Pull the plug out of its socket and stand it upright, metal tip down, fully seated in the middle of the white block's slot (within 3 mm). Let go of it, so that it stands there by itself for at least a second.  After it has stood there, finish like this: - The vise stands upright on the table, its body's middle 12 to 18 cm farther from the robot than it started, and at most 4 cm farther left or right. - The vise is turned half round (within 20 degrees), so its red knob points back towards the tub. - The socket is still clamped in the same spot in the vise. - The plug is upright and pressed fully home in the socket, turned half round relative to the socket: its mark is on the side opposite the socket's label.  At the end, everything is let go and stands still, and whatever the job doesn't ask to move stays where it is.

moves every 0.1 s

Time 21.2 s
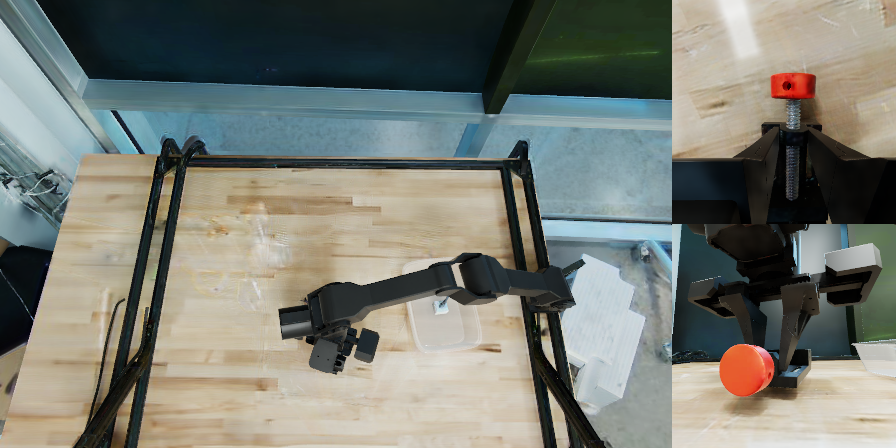C565 R498757296497599486404501529020

R503498501501480501490
R504500501501480501490
R503500502501480501490
R504499501501480501490
R504498501500480501490
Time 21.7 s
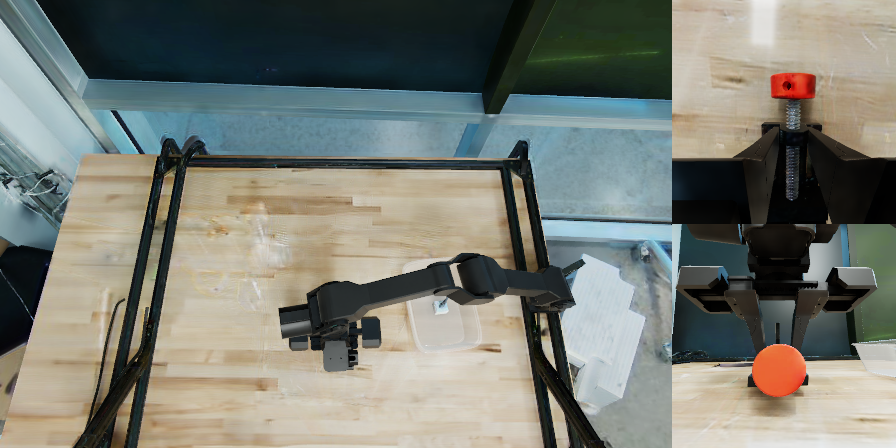C565 R500757297501599486400501495020

R504499501501480500490
R503499501501480501490
R503499501501480501490
R504499501501480501490
R504499501501480500490
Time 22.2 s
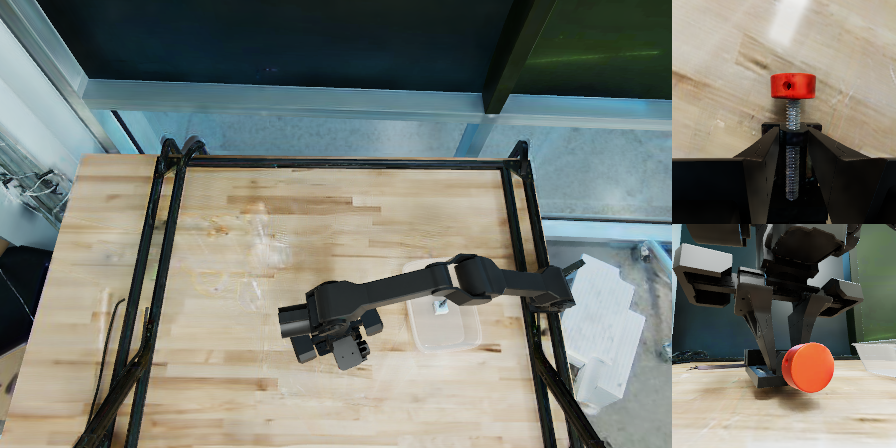C565 R502757297506599486408500461020

R504499502501480500490
R505499502501480501490
R505499502501480501490
R505499501501480501490
R504498501500480501490
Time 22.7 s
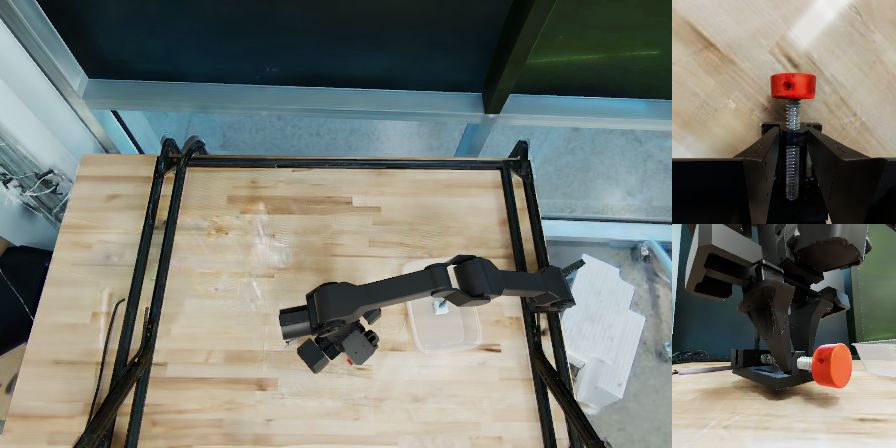C565 R504757298510599489426500432020

R505499501500480500490
R504500501501480500490
R503499501501480501490
R504499502501479501490
R503499502501479501490
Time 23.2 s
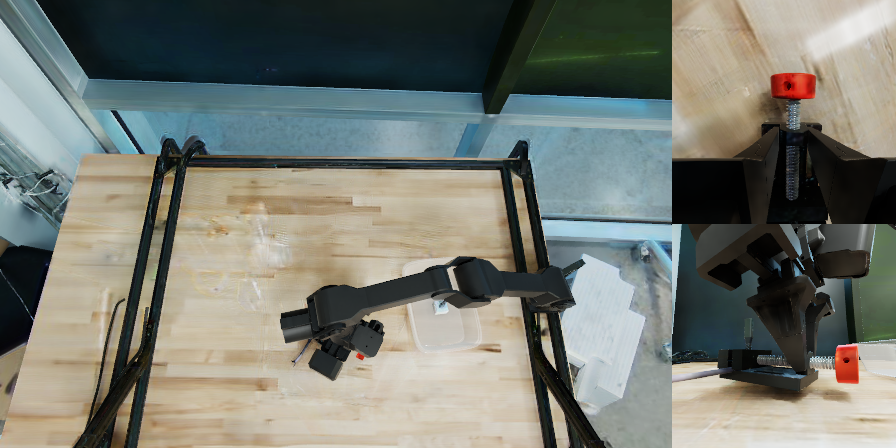C565 R506757298513599493454500411020

R503500501501480501490
R502500501501480501490
R502501501501484500490
R501502500500487500490
R501503501500489501490
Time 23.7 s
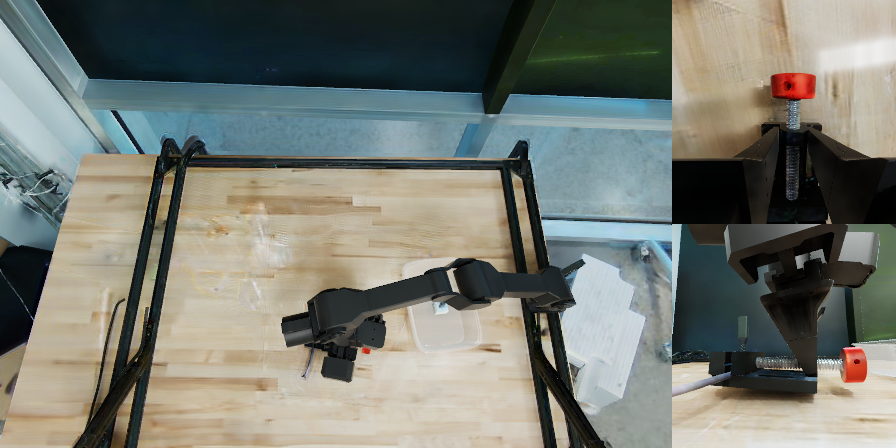C565 R507758299515599497481500402020

R501502501500493501490
R500502500
R499502499
R499503500
R500504500
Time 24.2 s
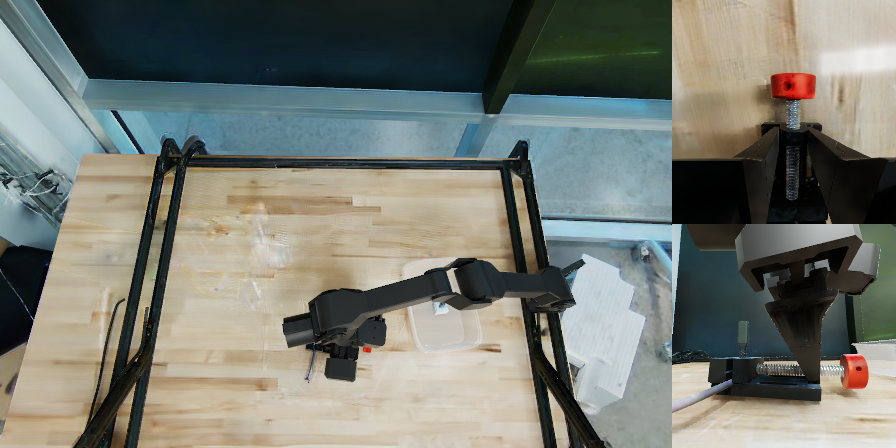C565 R508760299515599497485499401020

R500503499
hold
hold
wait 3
R500500501500500500521
R500500500500500500521
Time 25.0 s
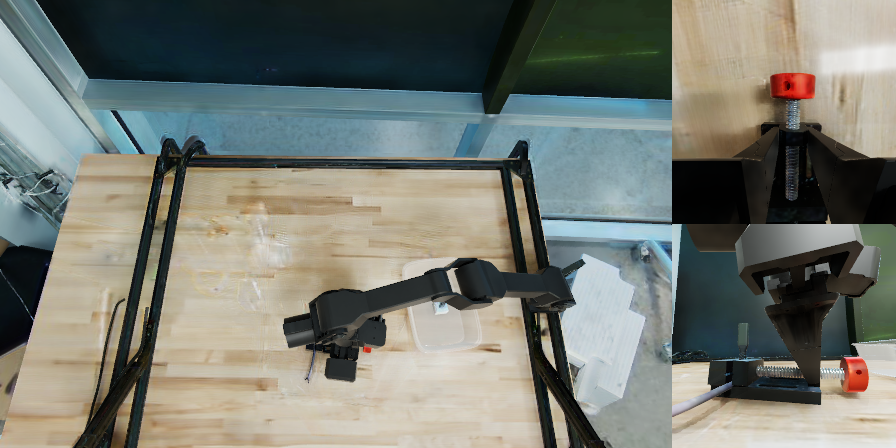C565 R508760299514599497485499401031

R500500500500500500519
hold
hold
hold
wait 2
R500493500500500501500
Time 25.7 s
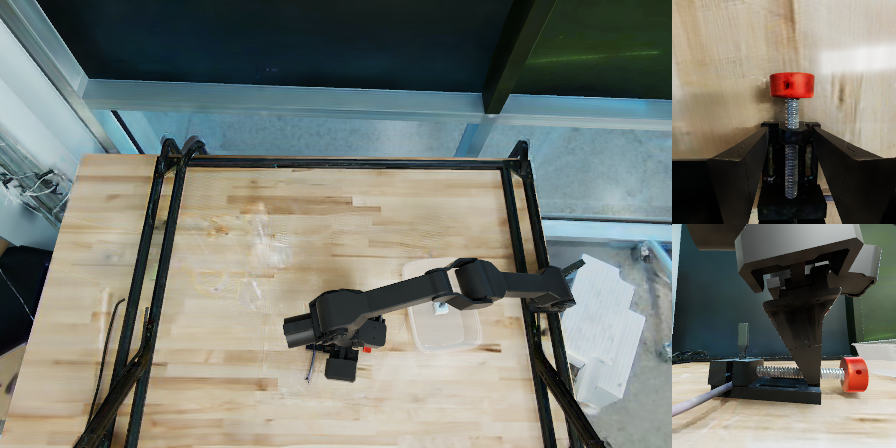C565 R507760299514599497485499401039

R500488500501500502500
R501485500501500504500
R501485500501500504500
R501490500
R499489500501500505509
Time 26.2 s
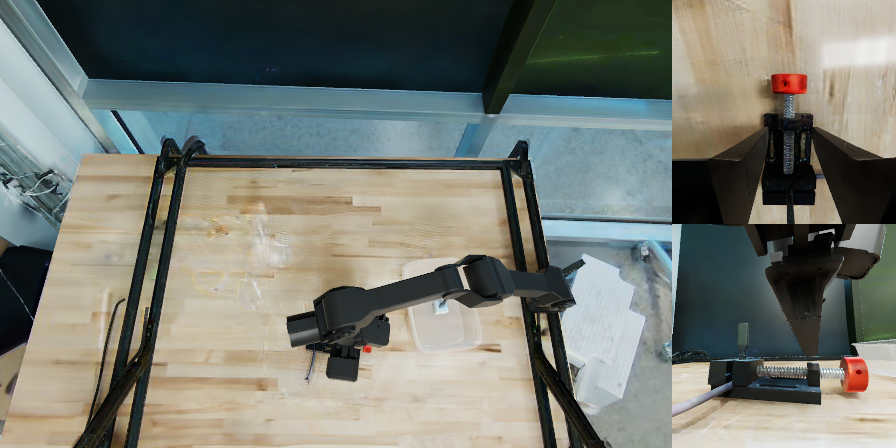C565 R507753299509600499485500401042

R500486501501501508509
R500486502501501508500
R500491500500524504500
R501498500499547501500
R500500500498559500500
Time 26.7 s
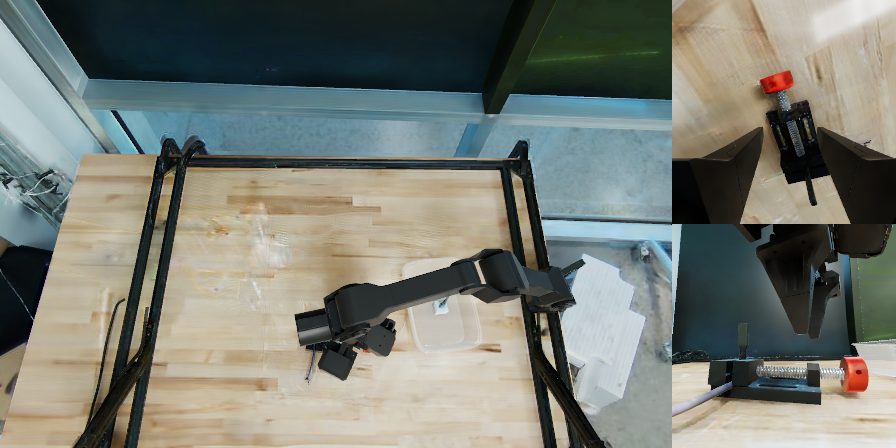C565 R507749299500600500446500416048

R501501500497559499500
R500500501497558499500
R501501501497558499500
R501500500498559499500
R501501500498559498500
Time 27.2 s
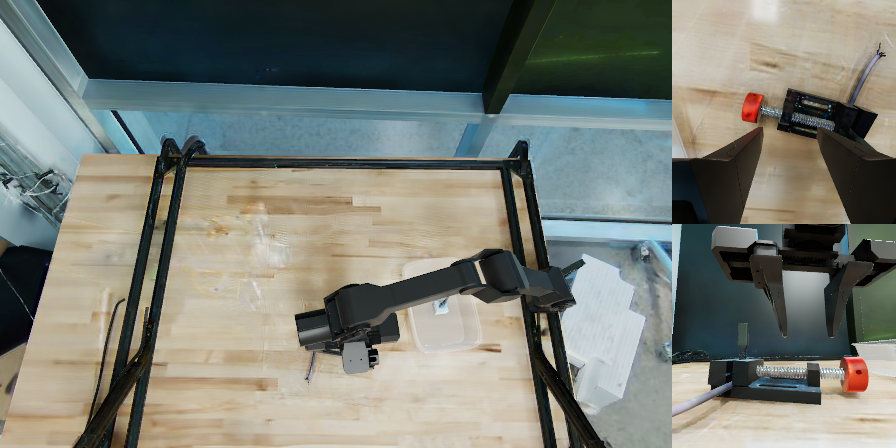C565 R507749299500600500400500501048

R500500500497559499500
R500500500497559499500
R500500501498559499500
R500500500498559499500
R501501500499535499500
